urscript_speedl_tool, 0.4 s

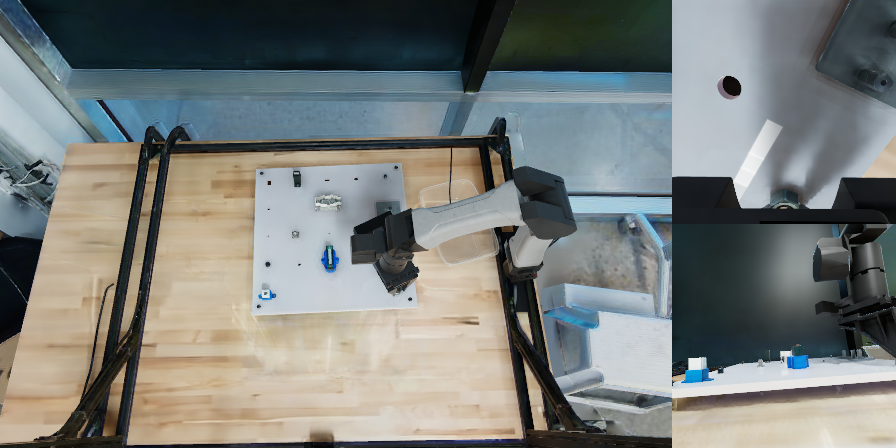R 131 1025 267, -1 100 -2, 89 2 45, 21. Camera 1069, -1 92 39, 100 1 0

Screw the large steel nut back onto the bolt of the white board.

speedl(in_tool([-0.001, -0.002, -0.006, 0.02, -0.01, 0.03]), a=5)
rq_move(118)
